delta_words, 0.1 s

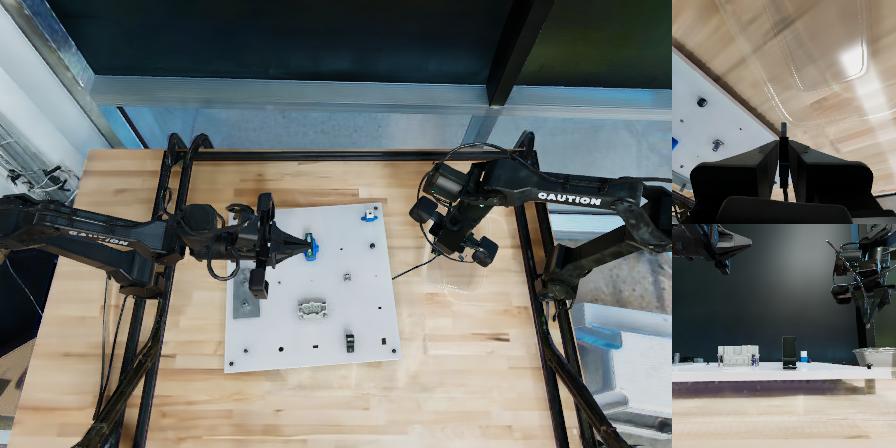R 213 905 362, -30 92 -24, 80 11 -59, 7. Camera 1036, 0 91 42, 100 0 0

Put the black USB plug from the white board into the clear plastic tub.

R right 43 down 11 away 40 tipaway 5 ccw 10 tipright 6 close 7
